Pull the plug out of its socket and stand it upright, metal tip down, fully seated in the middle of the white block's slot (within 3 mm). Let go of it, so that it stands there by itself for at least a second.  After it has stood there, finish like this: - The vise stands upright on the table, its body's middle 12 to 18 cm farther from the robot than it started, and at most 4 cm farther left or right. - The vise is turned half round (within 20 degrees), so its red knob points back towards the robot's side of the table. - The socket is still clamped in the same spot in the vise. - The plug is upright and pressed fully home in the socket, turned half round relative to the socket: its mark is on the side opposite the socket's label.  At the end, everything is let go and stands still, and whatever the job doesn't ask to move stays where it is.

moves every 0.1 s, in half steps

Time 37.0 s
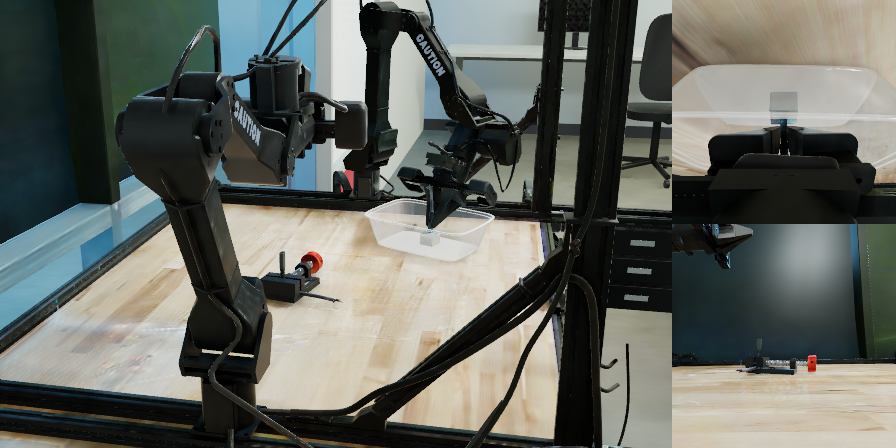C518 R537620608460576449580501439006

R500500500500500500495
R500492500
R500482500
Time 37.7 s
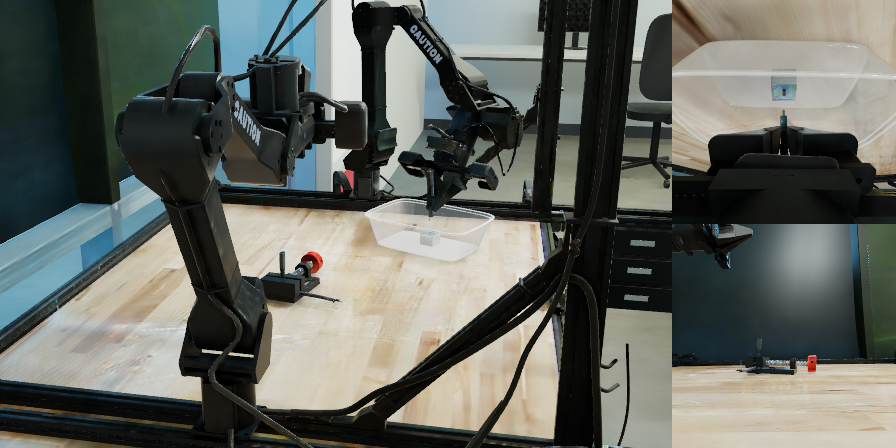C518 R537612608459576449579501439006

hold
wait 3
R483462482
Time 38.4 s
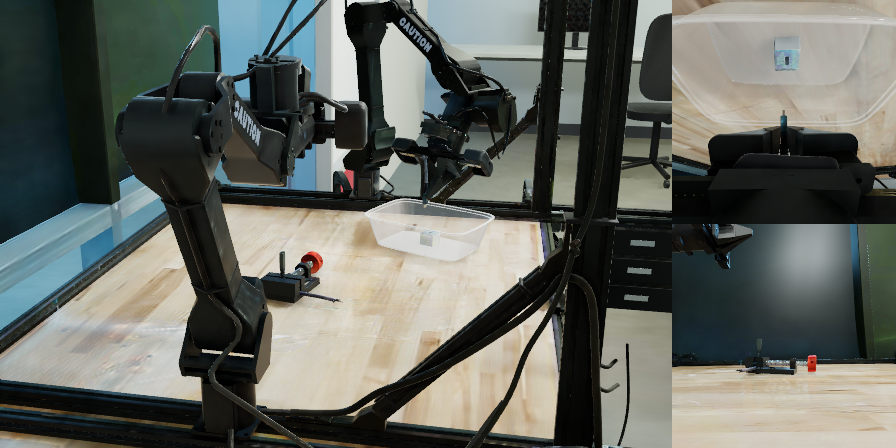C518 R532604603460576448580501440006

R446472453501492502495
R447492450500492500495
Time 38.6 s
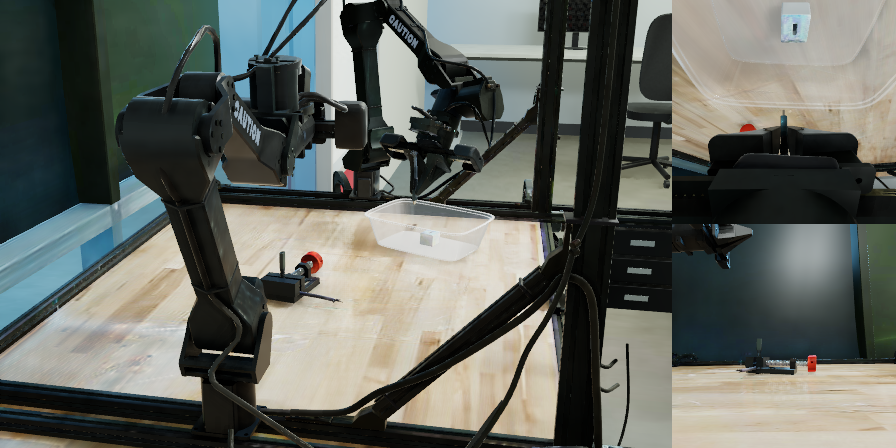C518 R527602598461576448582502442006

R466494469
R466496469498494501495
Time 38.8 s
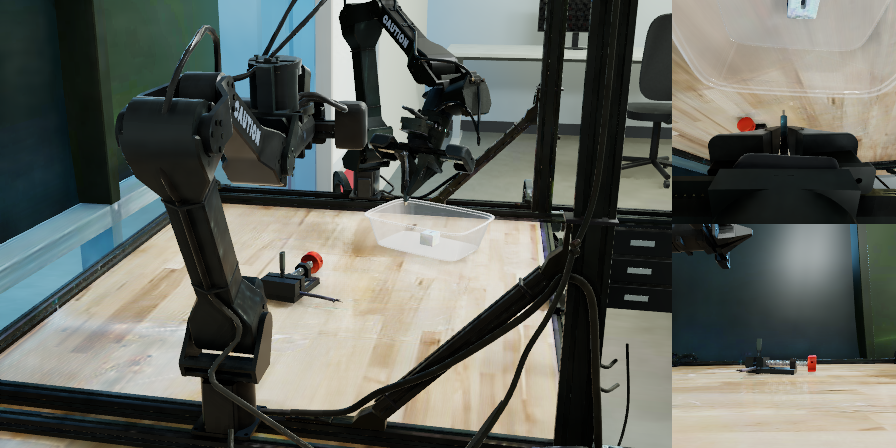C518 R523602595463576447583501444006

R457496458498494501495
R444494449500492500495
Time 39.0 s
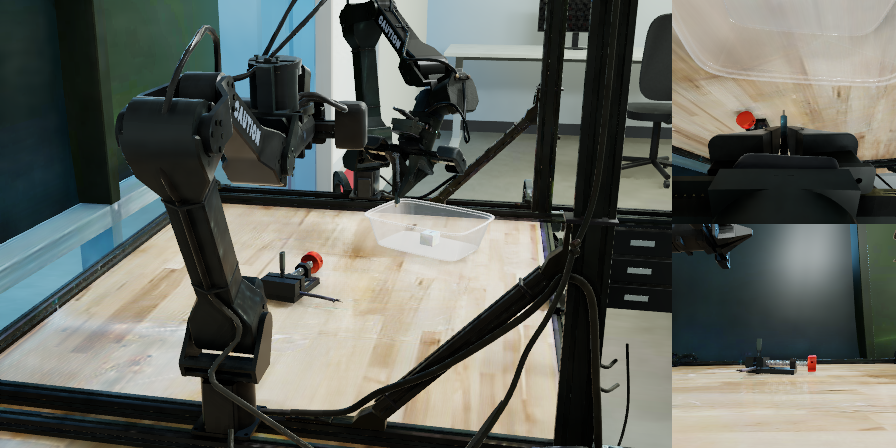C518 R519601590464576446584502446006

R465496467
R466496466500494500495
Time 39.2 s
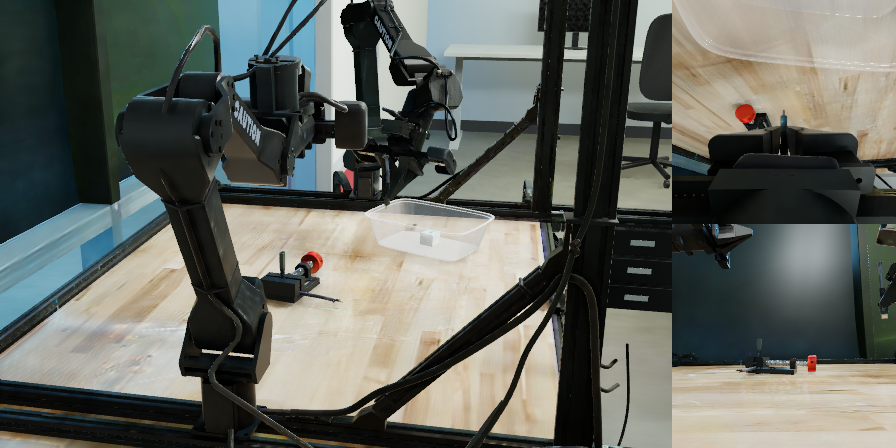C518 R515601587465576445585501447006

R457494458498494501495
R444494449498492501495
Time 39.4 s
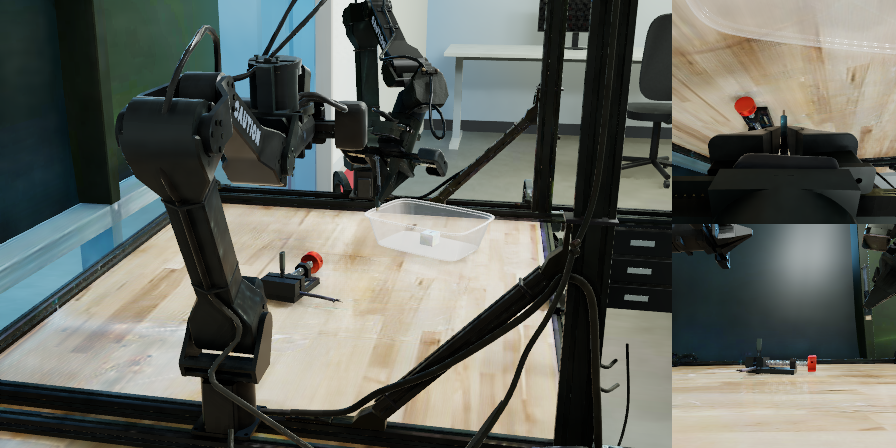C518 R510601583466576444586502449006

R464496466
R464496466500494500495
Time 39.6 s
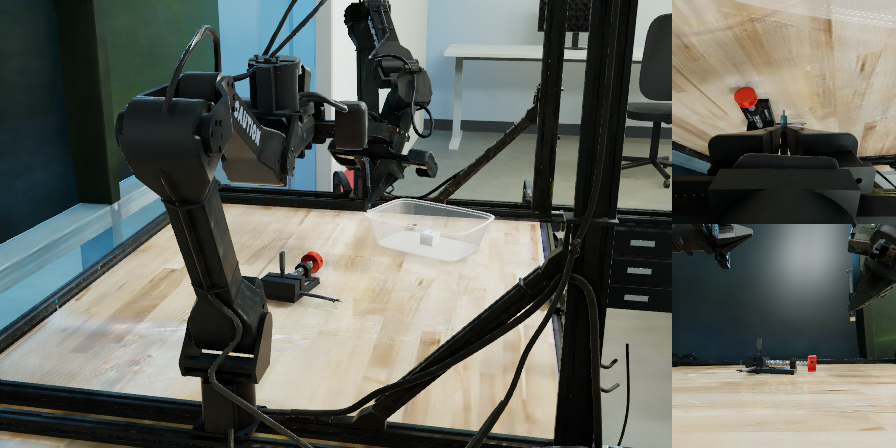C518 R506601579467576444587501451006

R457496458500492500495
R444494449498492501495
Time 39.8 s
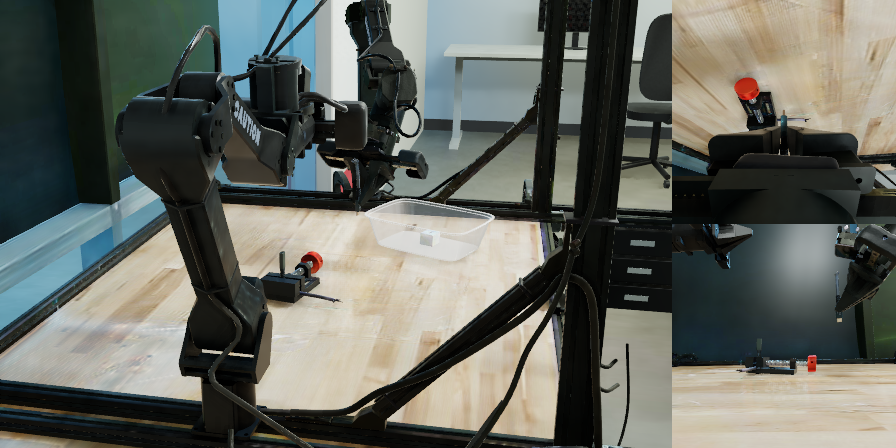C518 R503600576468576443588501452006

R466496466498494501495
R465496467499496498495
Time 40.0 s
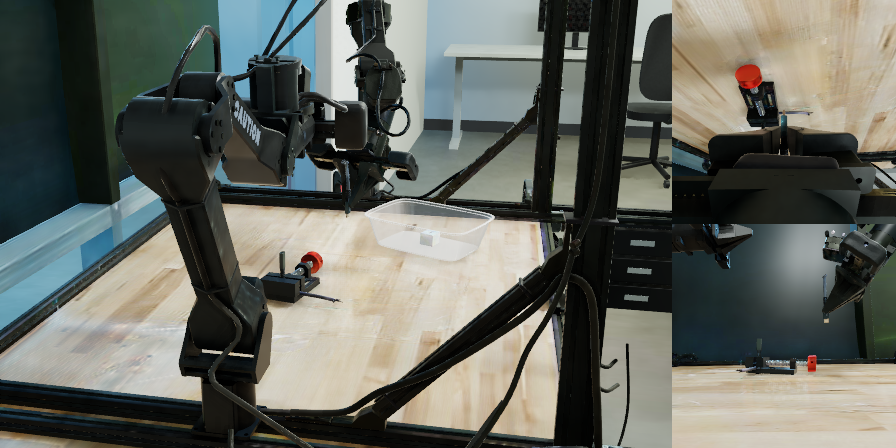C518 R498600571470576442589501455006

R456496456500494500495
R444494449498492501495
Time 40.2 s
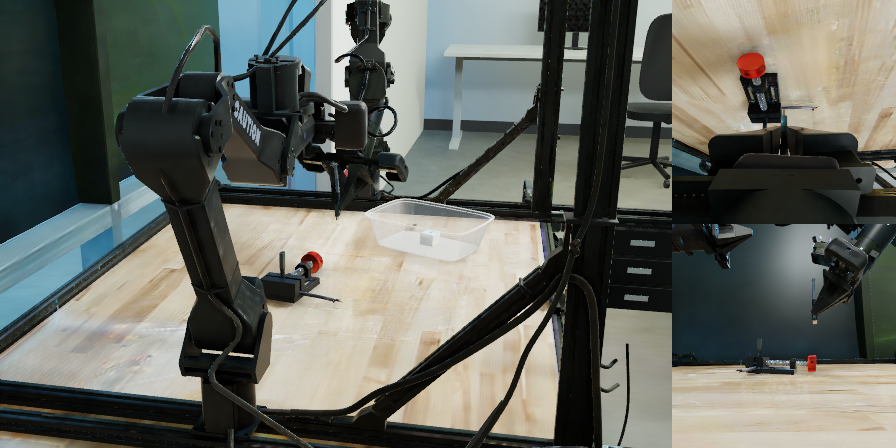C518 R493600566471576441590501457006

R465494467498494501495
R465496467500494500495
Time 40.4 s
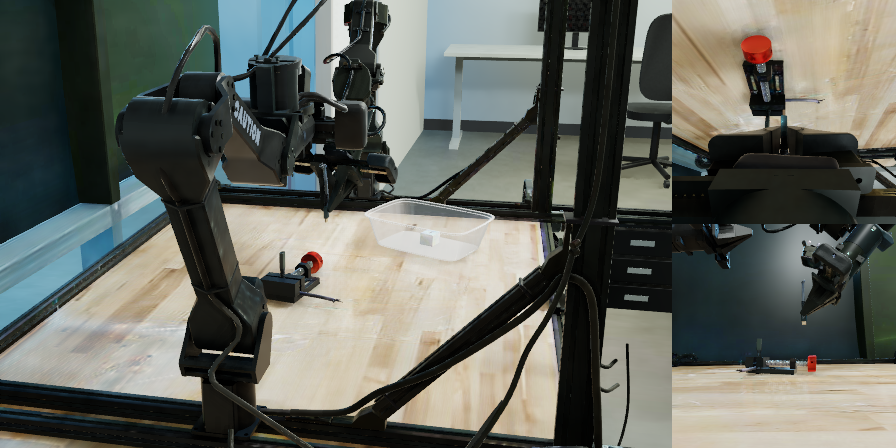C518 R490599563472575440591501458006

R456496456500492500495
R444494449498492501495
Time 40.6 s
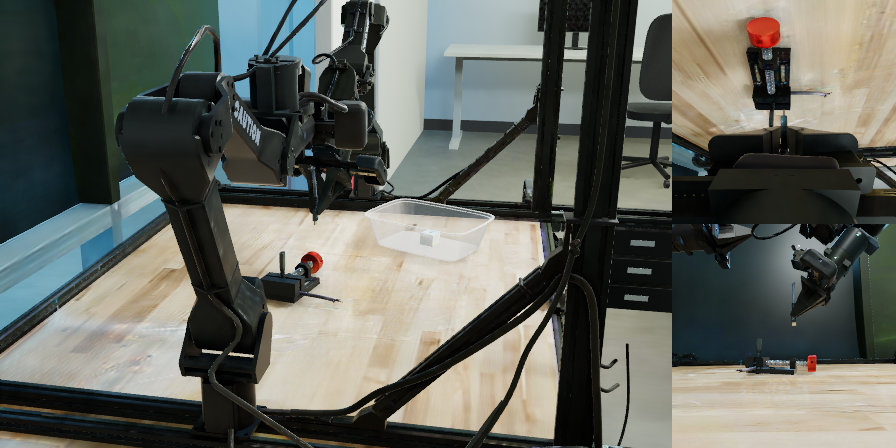C518 R485599558474576440592501461006

R465496467
R470498469499496498495
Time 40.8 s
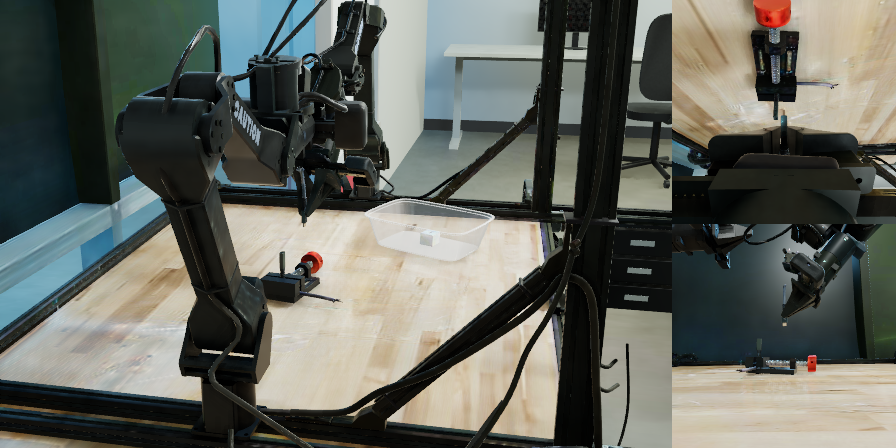C518 R481599555475575439593500462006

R470502464500494500495
R467500464
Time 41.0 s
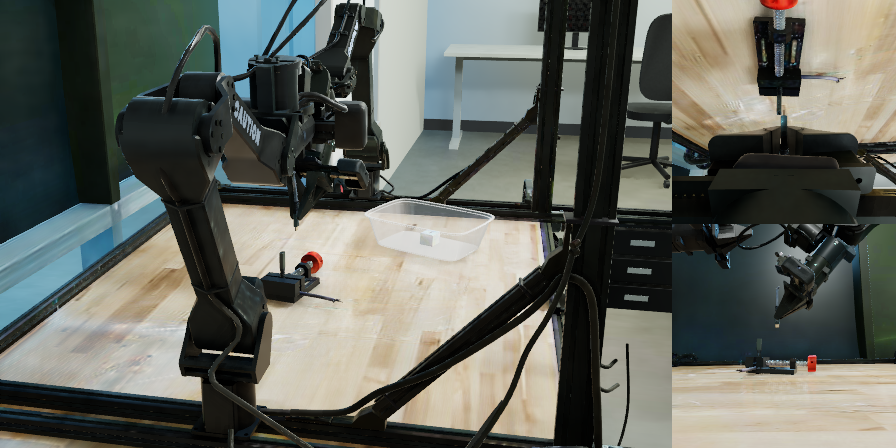C518 R478599551477575438593500464006

R474498471
R481500479500498500495
